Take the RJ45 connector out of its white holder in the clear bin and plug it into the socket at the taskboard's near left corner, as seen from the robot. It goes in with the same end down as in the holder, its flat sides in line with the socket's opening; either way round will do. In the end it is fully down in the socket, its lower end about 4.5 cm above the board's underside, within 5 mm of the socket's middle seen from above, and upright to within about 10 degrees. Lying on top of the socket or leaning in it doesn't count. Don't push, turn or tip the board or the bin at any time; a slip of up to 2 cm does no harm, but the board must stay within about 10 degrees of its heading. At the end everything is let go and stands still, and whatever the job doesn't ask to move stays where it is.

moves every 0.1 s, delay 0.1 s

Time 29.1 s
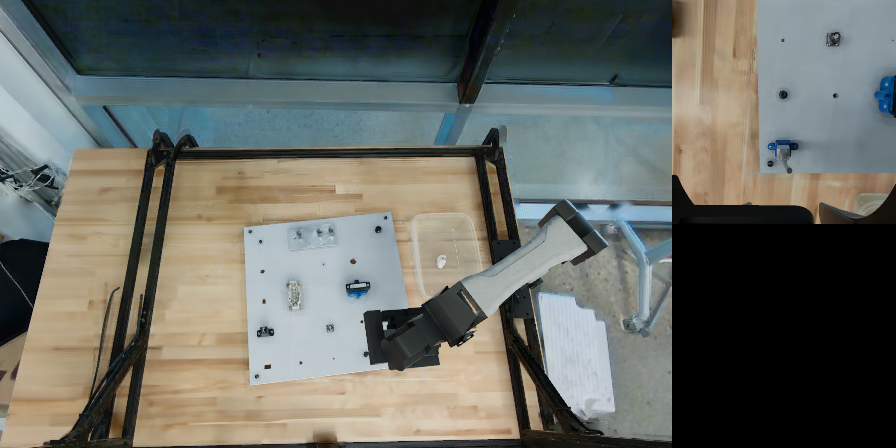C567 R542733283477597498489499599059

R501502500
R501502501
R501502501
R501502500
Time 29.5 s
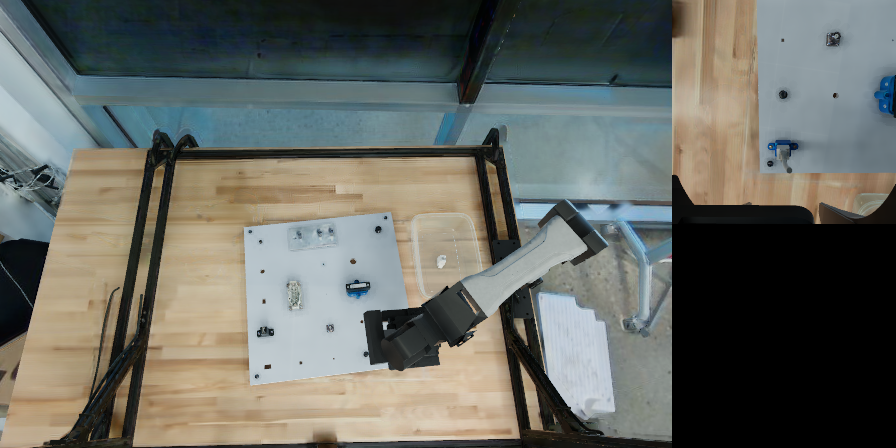C567 R542733283477597498489499599059

hold
R501502500
R501502501
hold
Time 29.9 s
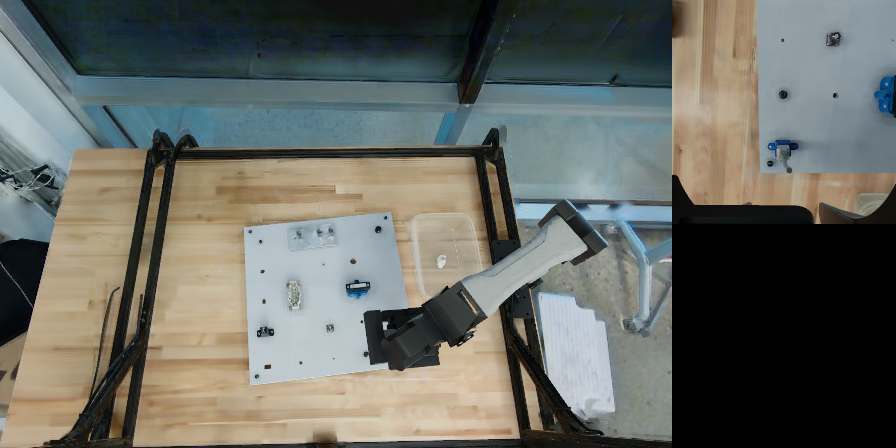C567 R542733283477597498489499599059

hold
R501502500
hold
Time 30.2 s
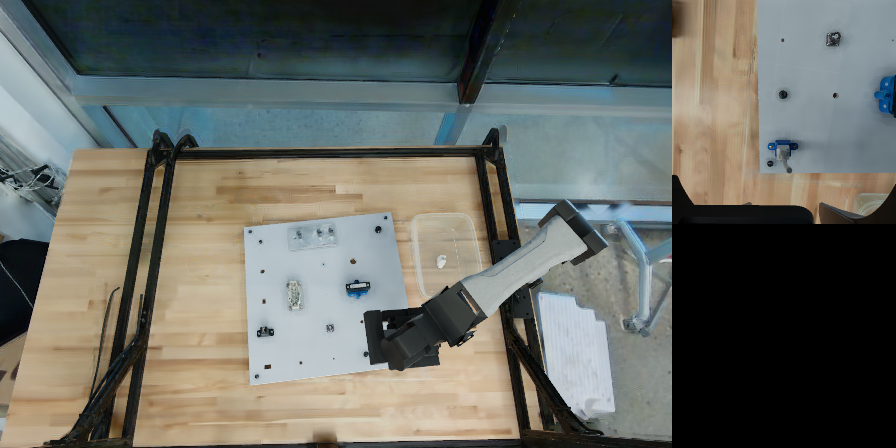C567 R542733283477597498489499599059

done
